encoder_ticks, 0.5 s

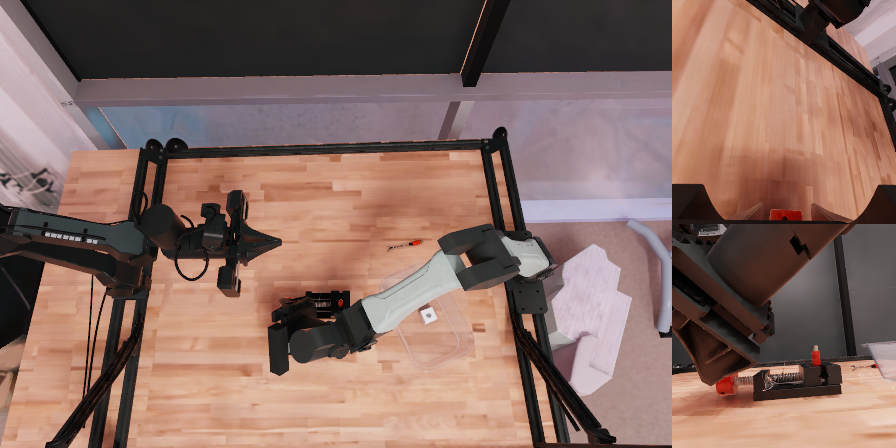R joints 21 132 90 1 40 -17, 546 84 44, 77 -40 -50, 0 -78 63, 42. Camera 448 340 1055, -2 -41 -91, -100 2 1
2290,3553,3075,2061,2508,1858,42

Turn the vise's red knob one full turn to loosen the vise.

2283,3566,3059,2064,2517,1853,43
